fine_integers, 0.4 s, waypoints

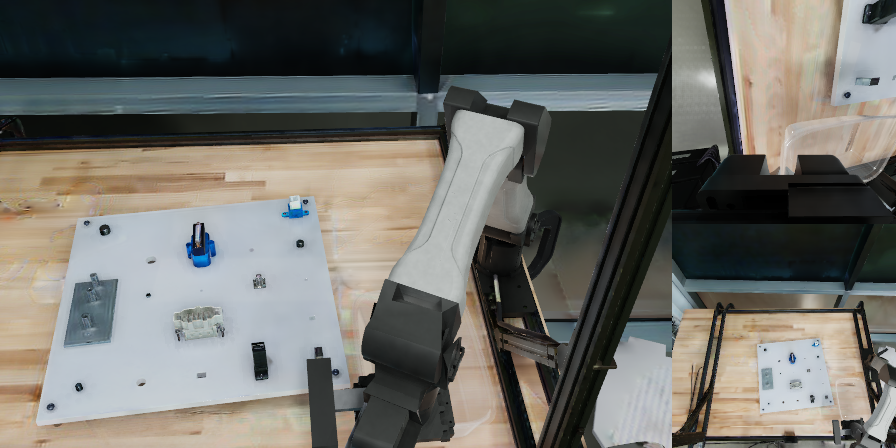R 139 301 55, 0 -26 -97, 5 -96 26, 6. Camera 264 754 762, -2 -76 -66, -100 3 0
13917,30134,5492,28781,757,-38,609

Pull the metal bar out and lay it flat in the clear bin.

13891,30407,5700,28876,780,-37,3586
